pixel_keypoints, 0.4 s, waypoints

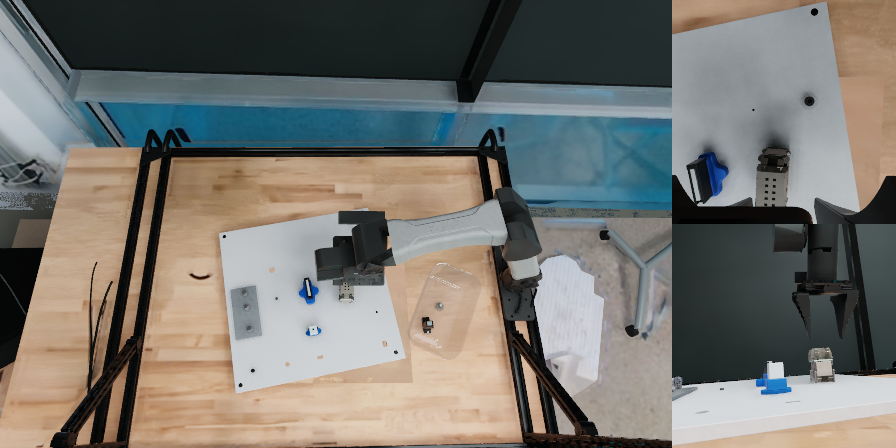R 41 125 991, -8 8 99, 100 1 8, 55. Camera 1072, 2 -40 -92

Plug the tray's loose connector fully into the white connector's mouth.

R543597426507595425538594437
